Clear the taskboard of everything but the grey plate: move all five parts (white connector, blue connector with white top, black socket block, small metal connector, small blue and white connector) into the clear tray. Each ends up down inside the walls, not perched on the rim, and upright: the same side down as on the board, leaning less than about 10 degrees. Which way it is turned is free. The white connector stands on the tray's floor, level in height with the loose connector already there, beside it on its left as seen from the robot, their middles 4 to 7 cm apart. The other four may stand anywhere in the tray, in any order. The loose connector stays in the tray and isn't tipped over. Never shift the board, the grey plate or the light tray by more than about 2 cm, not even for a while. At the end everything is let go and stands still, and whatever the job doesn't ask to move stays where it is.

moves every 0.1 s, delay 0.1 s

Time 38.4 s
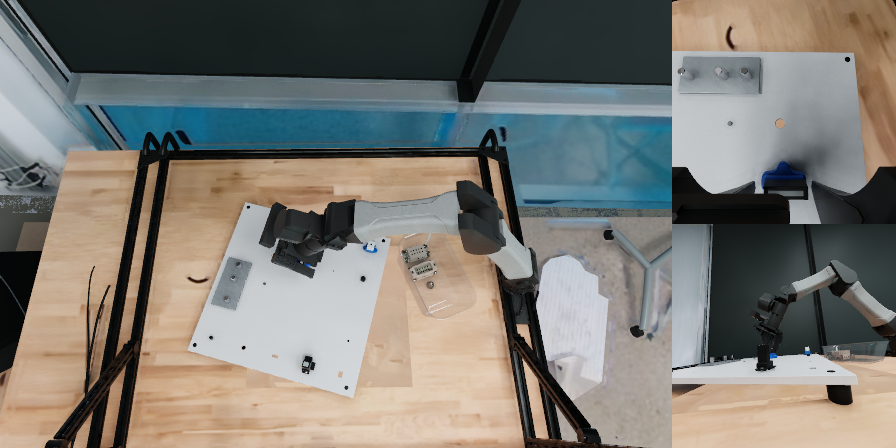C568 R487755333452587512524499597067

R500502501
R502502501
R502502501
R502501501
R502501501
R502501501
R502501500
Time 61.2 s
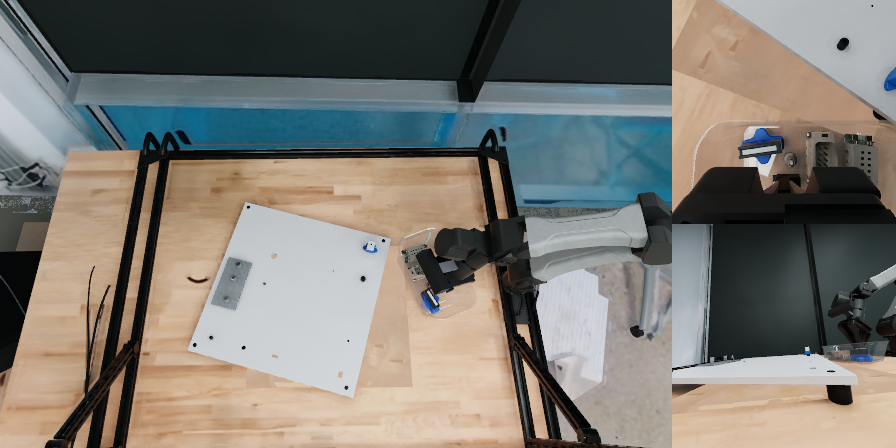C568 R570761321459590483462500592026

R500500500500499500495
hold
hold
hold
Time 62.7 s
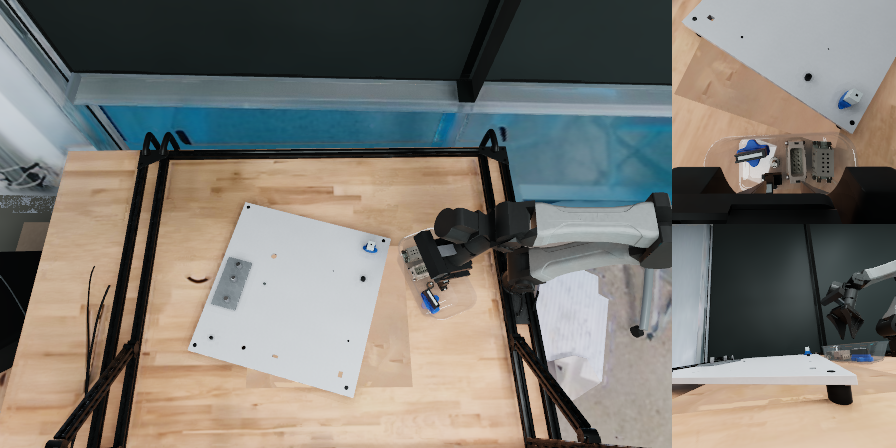C568 R561745326455588487468497595035

R478494514499514495500
R471492515499518499500
R462488519500522502500
R461489518501520502500
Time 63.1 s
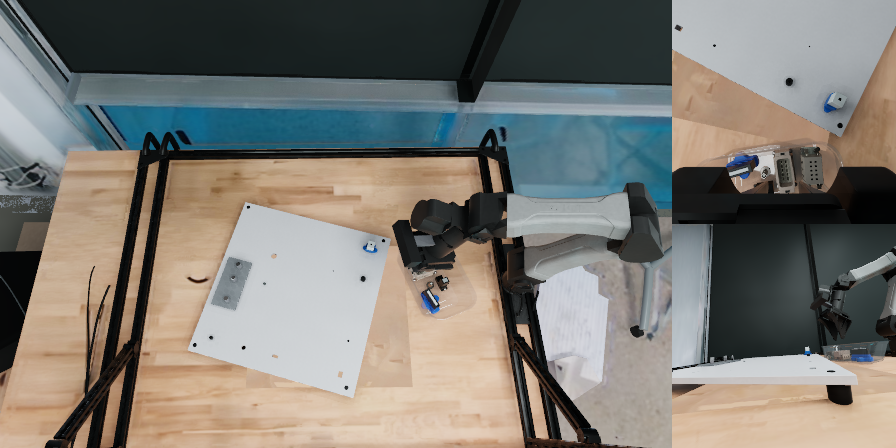C568 R557746329461592490479501598036

R458489520501521503500
R460489519501521503500
R461490520501521503500
R471491515501516504500
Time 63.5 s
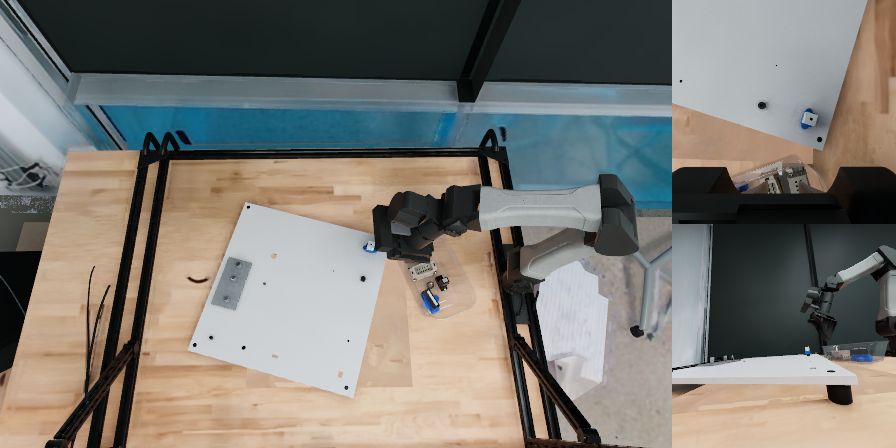C568 R545746334462592499498501600036

R476492513501514503500
R478491512501513503500
R476492512501513502500
R479492512501512502500
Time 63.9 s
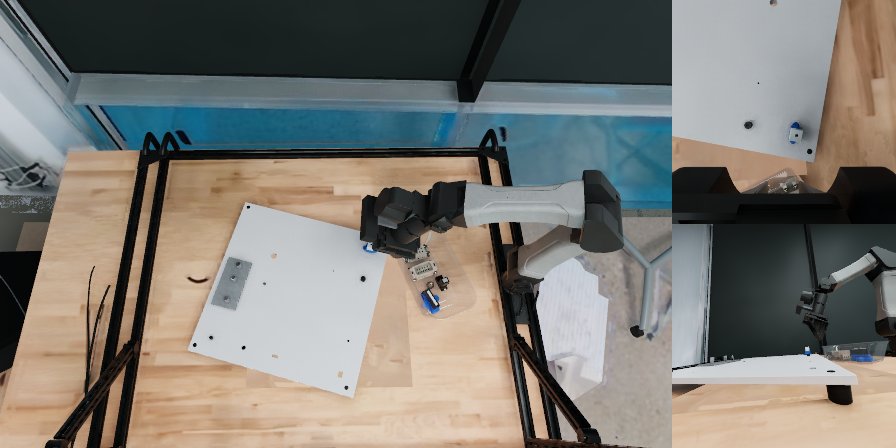C568 R539745337461592504508500600036

R481493511500511502500
R483493510500509503500
R485493508500508503500
R485493508501508502500
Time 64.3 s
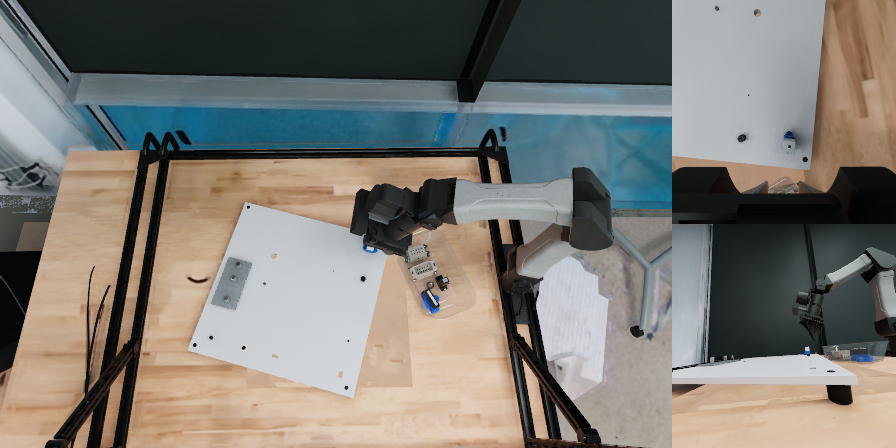C568 R537745338462592506515500599036

R484493508501508502500
R485493508501507502500
R489494506500505502500
R491494505500504502500
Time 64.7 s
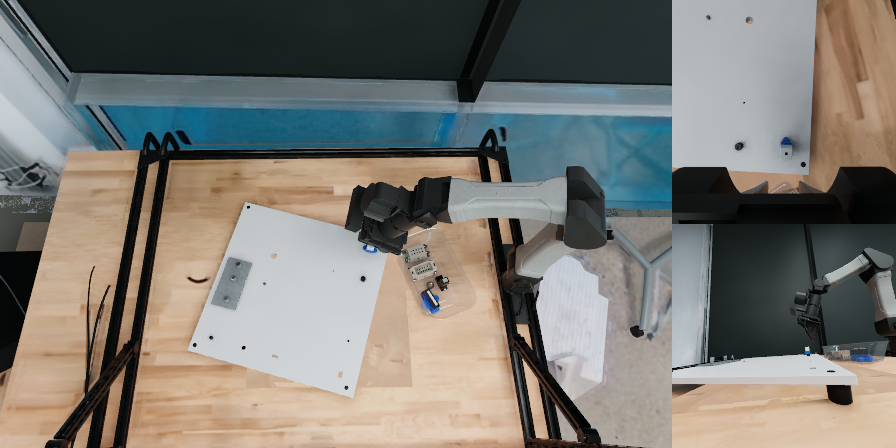C568 R534745339462592508519499598036

R492494505500504502500
R492494505500504502500
R492494505500504502500
R492494505501503502500
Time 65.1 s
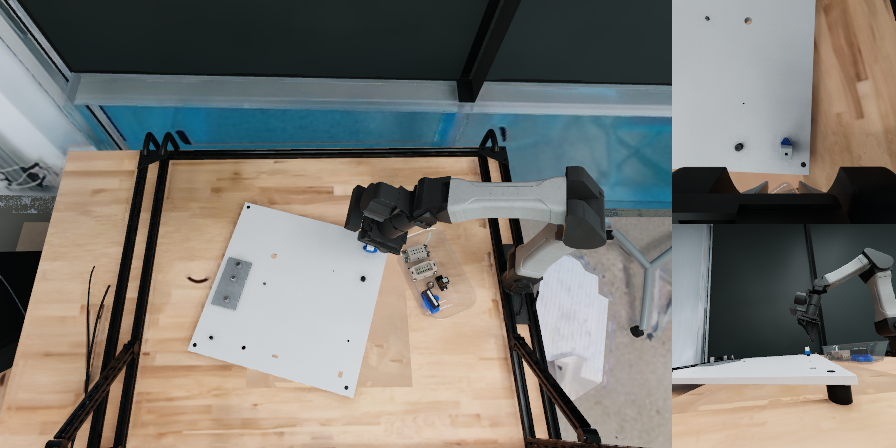C568 R534745339462592508520500598036

R493495504501503502500
R497497503
R499499501
hold
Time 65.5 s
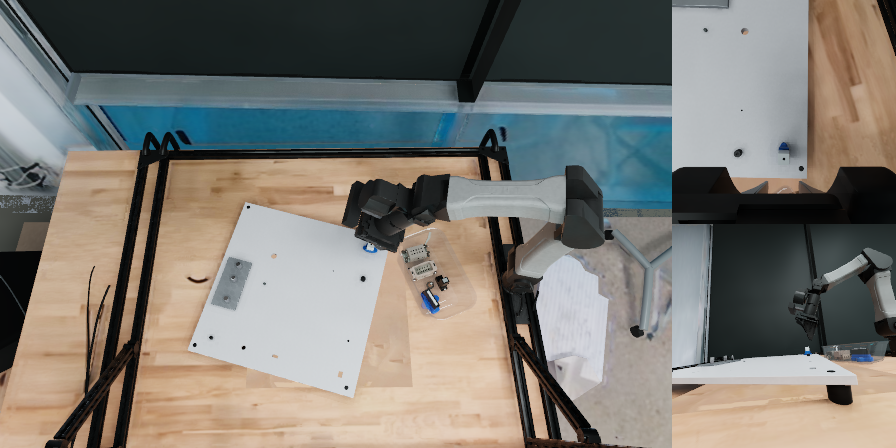C568 R532744341461591510522499597036

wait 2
R497504500
R495509501
R492517502500501500500
R491521502
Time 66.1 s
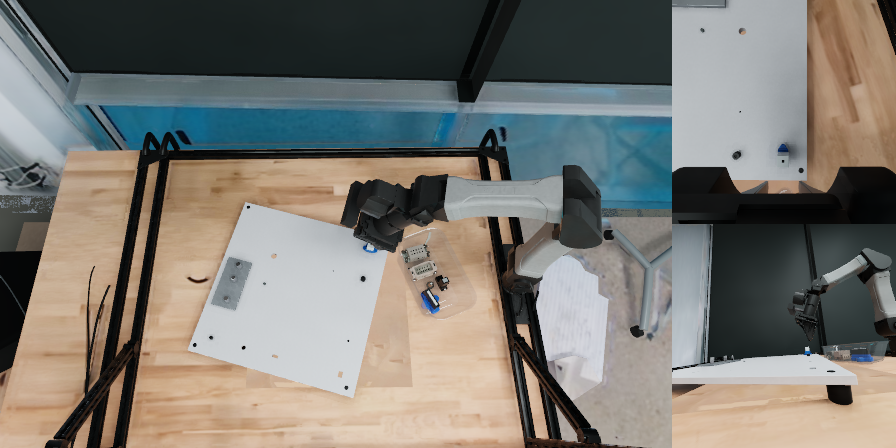C568 R531745341461591510523499597036

R492522502
R496519501
R499519500
R502519500
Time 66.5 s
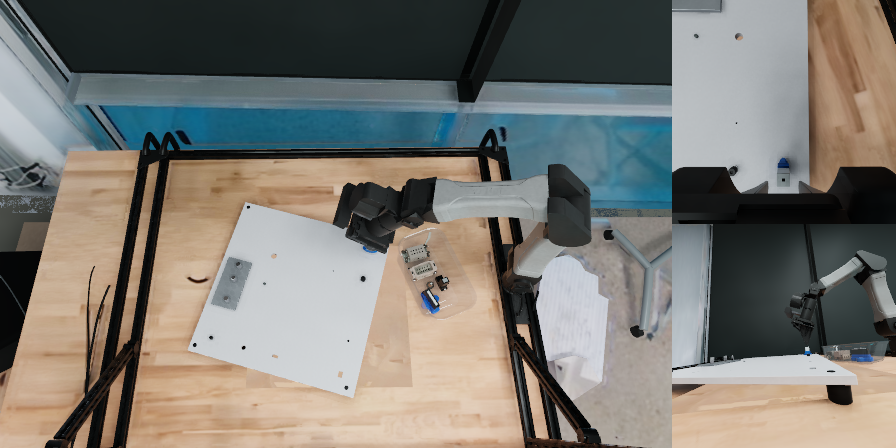C568 R527749342459591511524499597036

R504520499
R505520499499500497500
R505520499
R506517499
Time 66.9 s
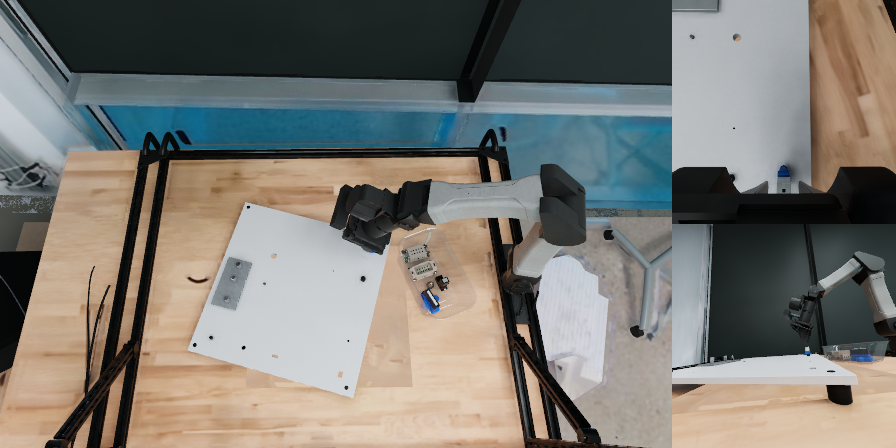C568 R525751342459590511524499597036

R507516499
R507515499
R508514499
R509514498499500497500
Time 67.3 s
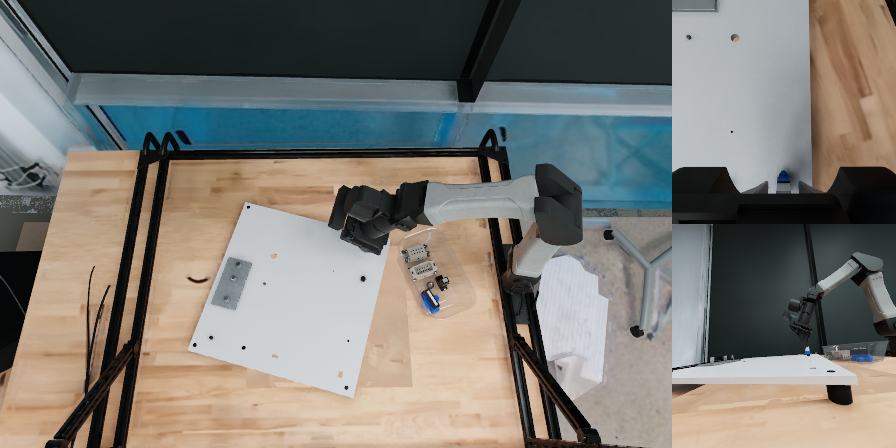C568 R524753343458590511524499597036

R510512497499500497500
R510512497499500497500
R510511497499500497500
R510511498499500497500
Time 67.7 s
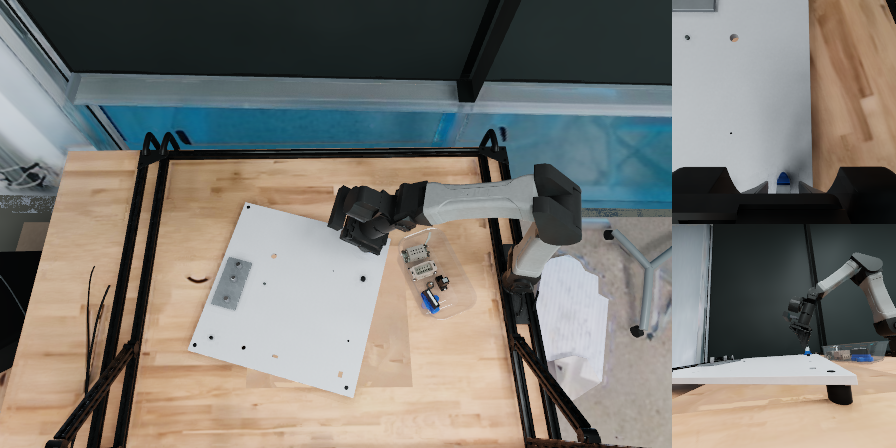C568 R524753343458590511524499597036

R509509498499500497500
R505504499
hold
hold
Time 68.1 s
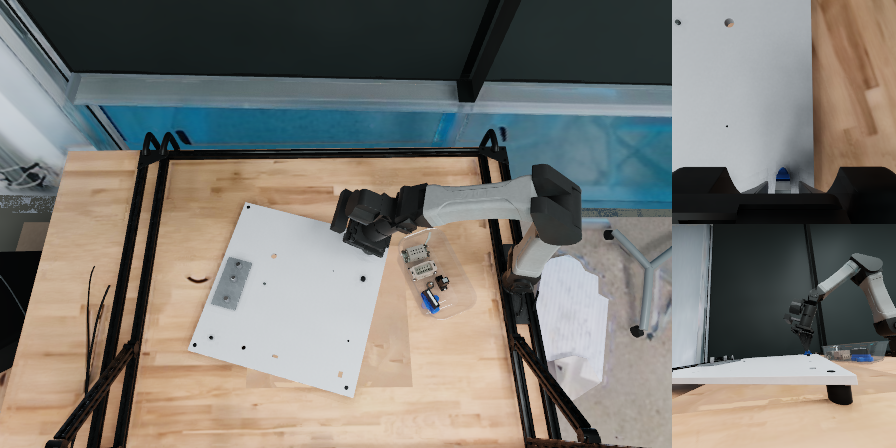C568 R526756342461591511524499597036

hold
R500500499500500500473
R500500499500500500473
R500500499500500500485
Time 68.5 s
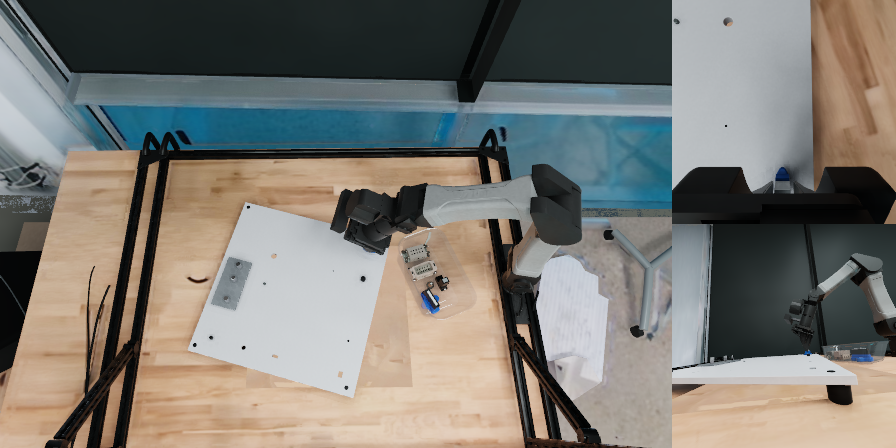C568 R527756342461591511525499597014

R500500499500500500495
R500499499500500500495
R500499499500500500495
R500495498500499500504
R501490497
R508477492500495500500
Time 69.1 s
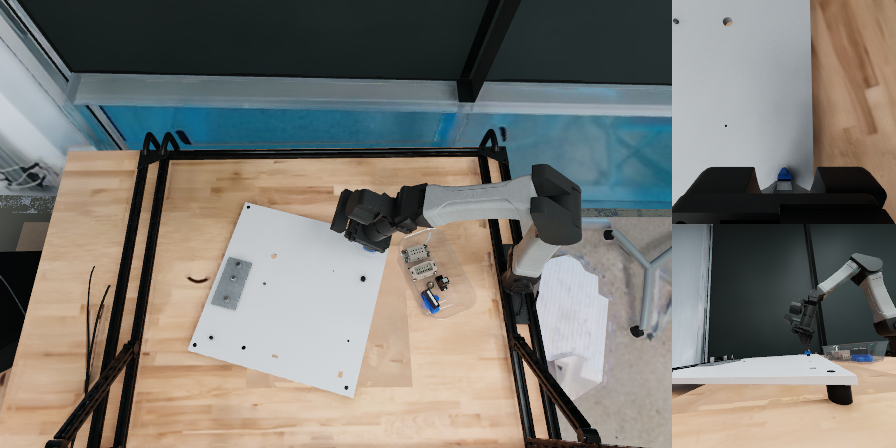C568 R527756342461591511525499597014

R515464488500491500500
R526454481500484501500
R532448475500477502500
R537459471500472501500
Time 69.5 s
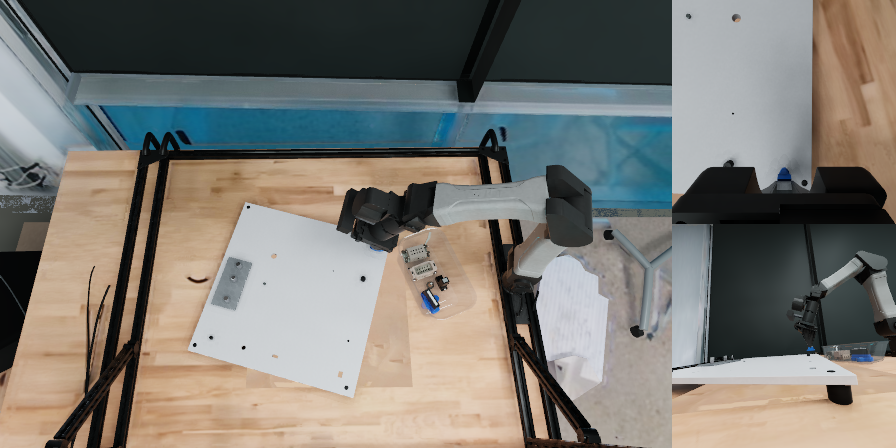C568 R531750340461591509520498598014

R543475468499469498500
R548492467499467496500
R552500467499466494500
R550499467499466495500
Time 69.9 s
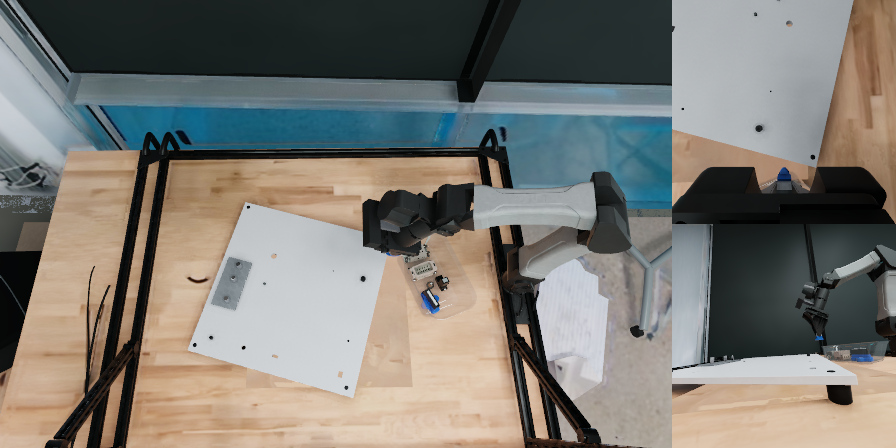C568 R543742331458591498491498600014

R547496468499466497500
R546496469498466498500
R547497470498467498500
R548499470499468497500
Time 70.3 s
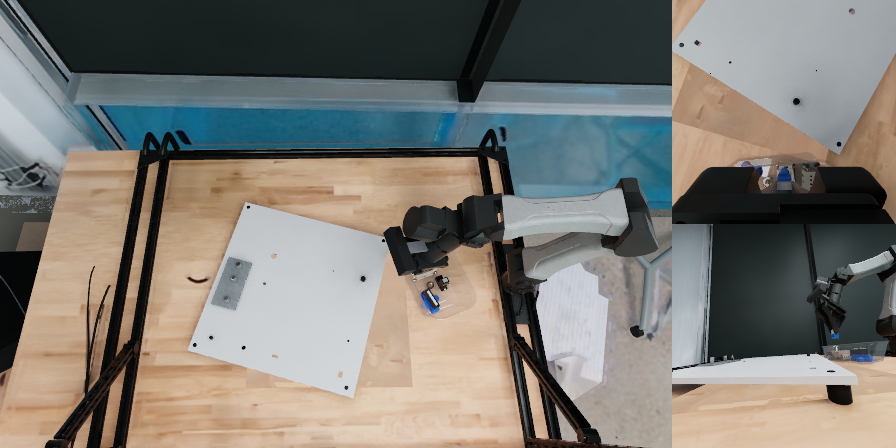C568 R555741323460591486463498593014

R548500470499468497500
R547504472499473497500
R545508476499479497500
R538516481499486497500
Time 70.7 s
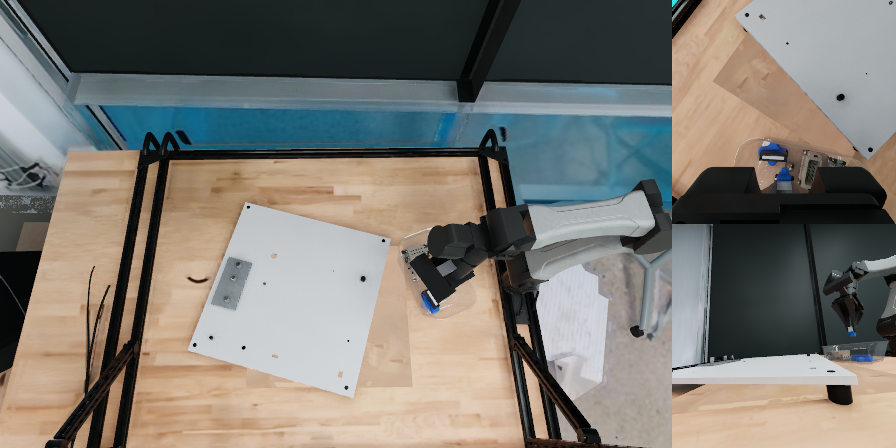C568 R565742316464591478442497582014

R530523486499491497500
R519528492499496497500
R508527495
R497517496498500503500
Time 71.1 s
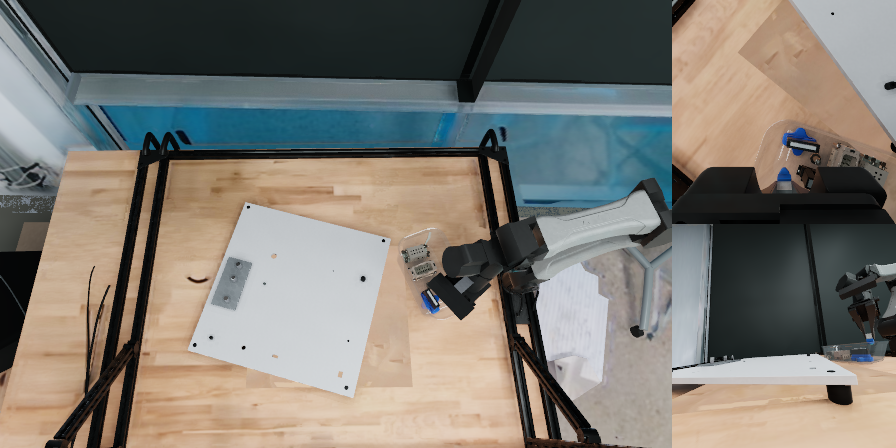C568 R576752312473593475435501576014

R492512496498499505500
R490510496498499505500
R492510496498499505500
R494508496498499504500
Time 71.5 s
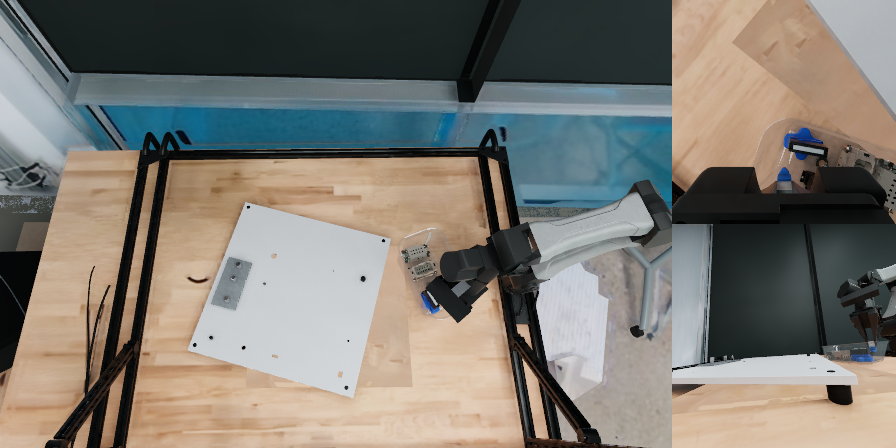C568 R576757312472593475435500576014

R494506497499499503500
R494505498499499503500
R495506499
R496508500
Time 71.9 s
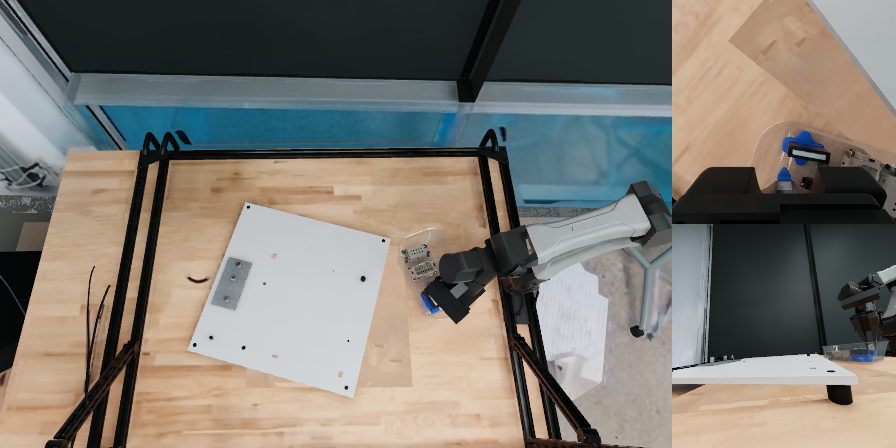C568 R575759312470592475435500576014

R496508500500499502490
R496504500500499502504
R496501499
R496499499
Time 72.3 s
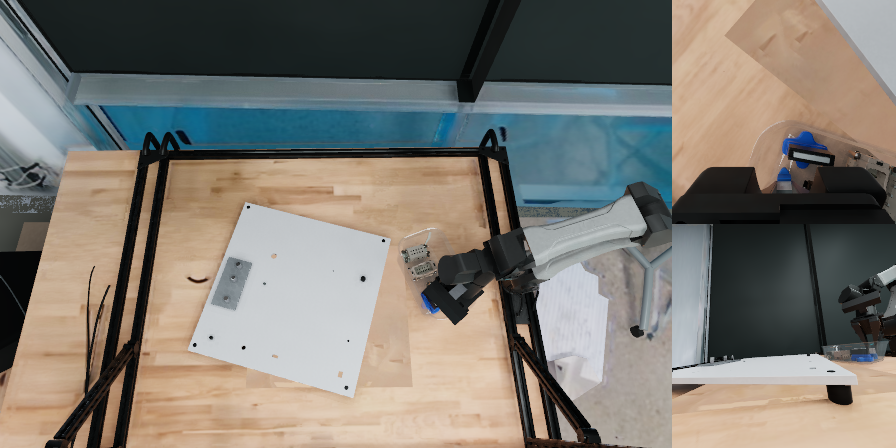C568 R575762312470592475435500576014

R497499500
R498499500
R498499500
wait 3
R499500500500499500490
R499500500500499500514
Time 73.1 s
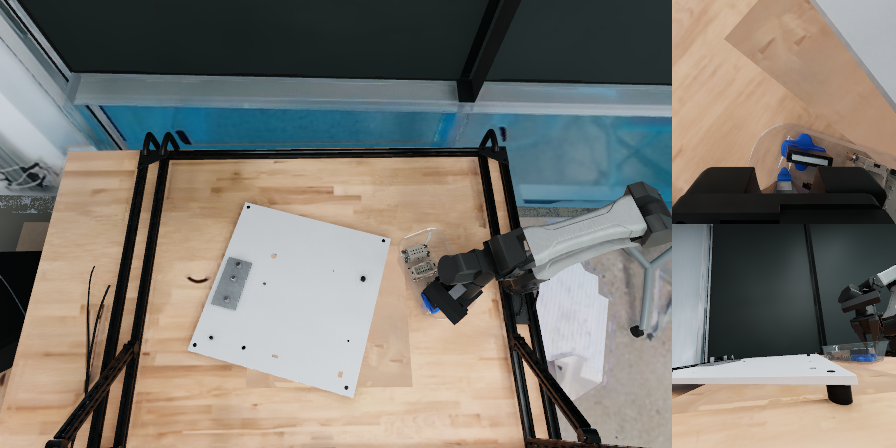C568 R574762312469592475435499576014

R499500500500499500511
R499499500500499500510
R499499500500499500495
hold
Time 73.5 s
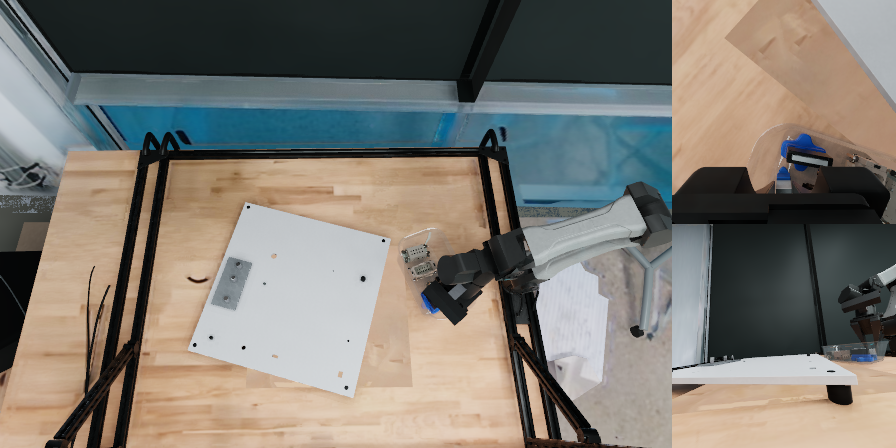C568 R574762312469592475434499575022

hold
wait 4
R501492500
R502486500
R503471504500502500500
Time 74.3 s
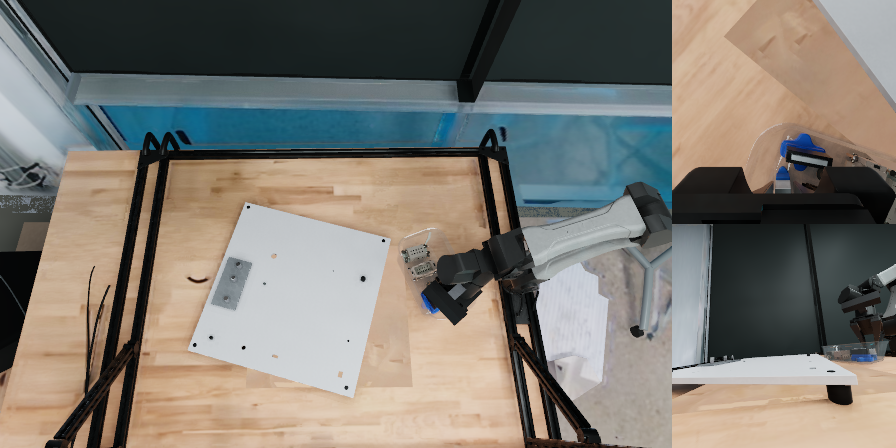C568 R574761312469592475434499575023

R506459507500503499500
R508452516502508495500
R512453522504512490500
R516457528506516485500
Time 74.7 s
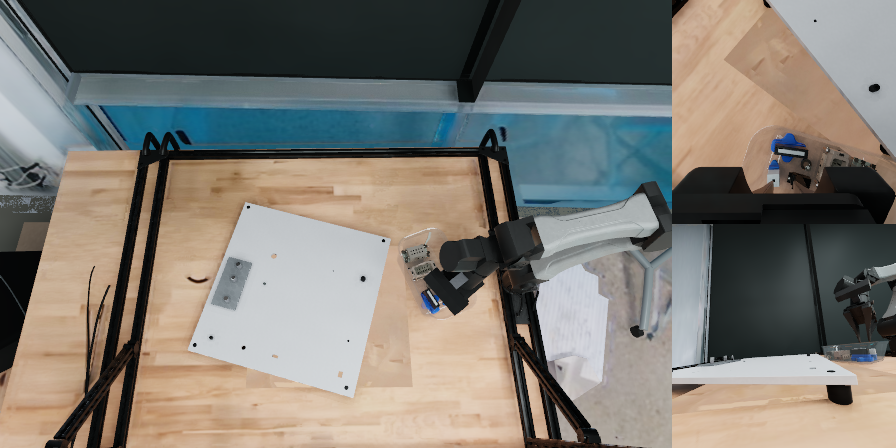C568 R570746316464591477441497580023

R518462532508518481500
R520467531508519480500
R521470530508518481500
R521482520506513485500
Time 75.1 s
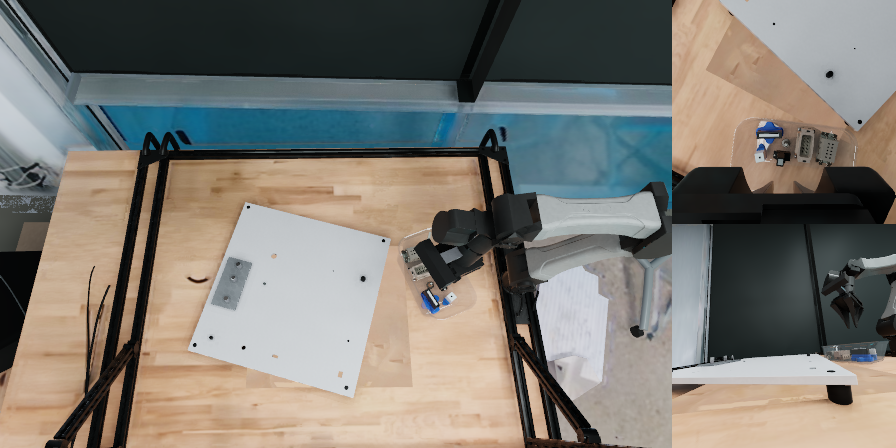C568 R569735323471595486453499588023

R521492511504508489500
R520498504503505491500
R516499503502504493500
R512498503502504495500
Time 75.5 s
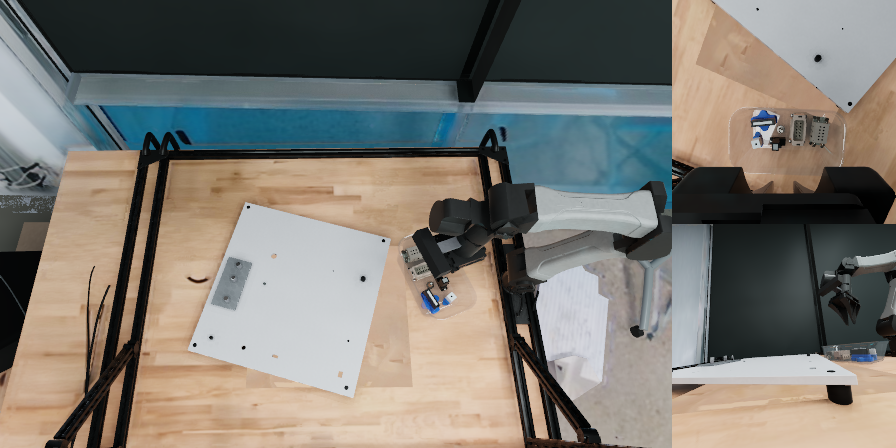C568 R572732326478597490458500591023

R510498503502504496500
R507498502502503497500
R504498502501502499500
R501498501
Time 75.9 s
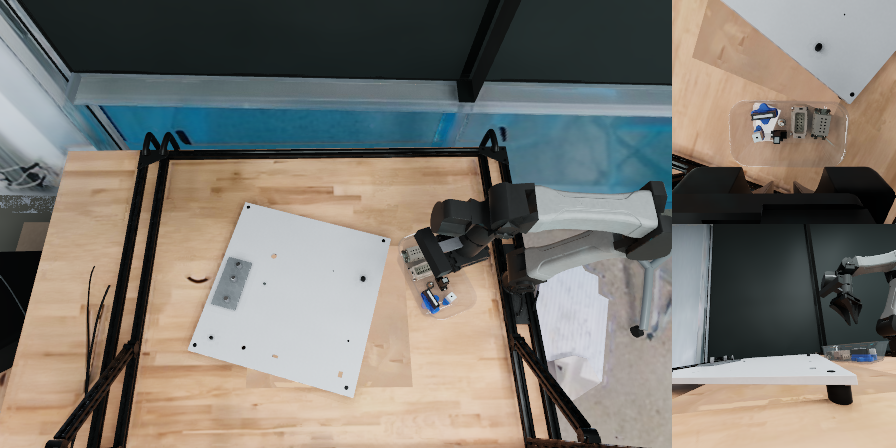C568 R574732327481598492460500592023

hold
hold
hold
hold
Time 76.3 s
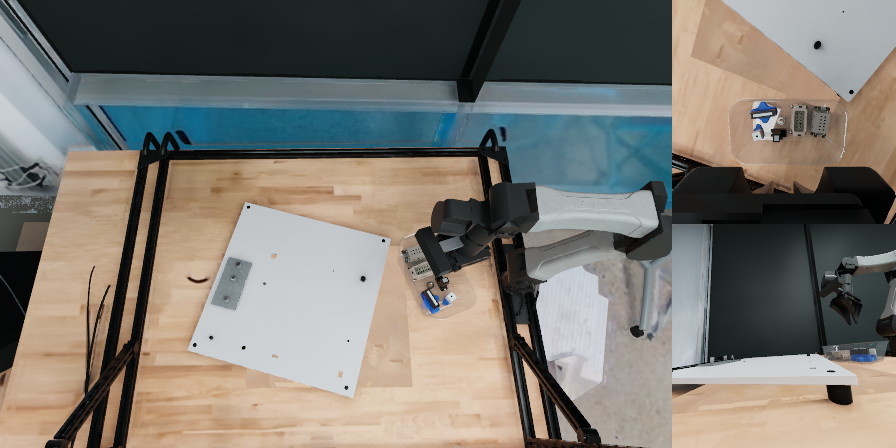C568 R574732327482598492461500592023

hold
hold
hold
hold
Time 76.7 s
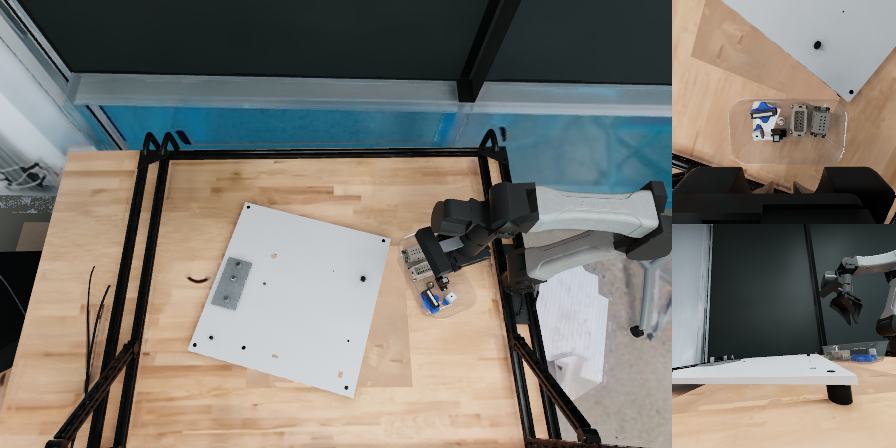C568 R574732327482598492461500592023

hold
hold
hold
hold
